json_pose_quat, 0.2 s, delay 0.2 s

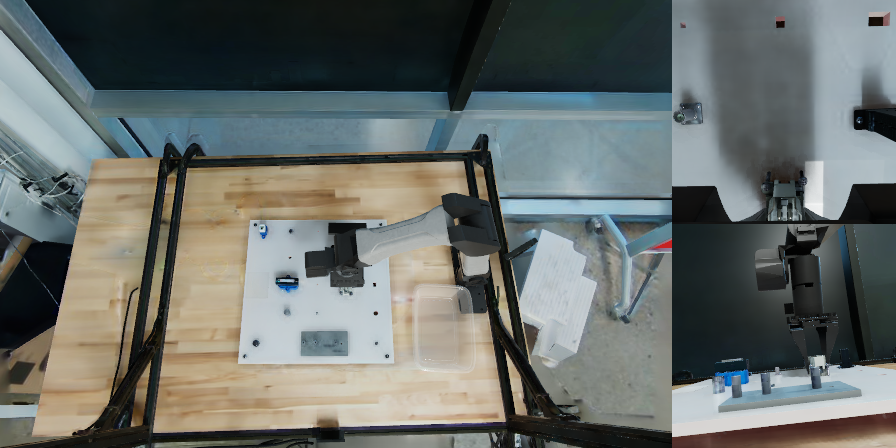R 330 23 47, 0 -20 -98, -100 4 -1, 27. Camera 365 279 1094, -1 -38 -93, -100 3 0
{"arm": {"position": [0.330, 0.023, 0.047], "rotation": [0.070, 0.689, -0.718, 0.072], "gripper": 0.027}}

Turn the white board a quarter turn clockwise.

{"arm": {"position": [0.325, 0.023, 0.050], "rotation": [0.076, 0.690, -0.717, 0.068], "gripper": 0.050}}
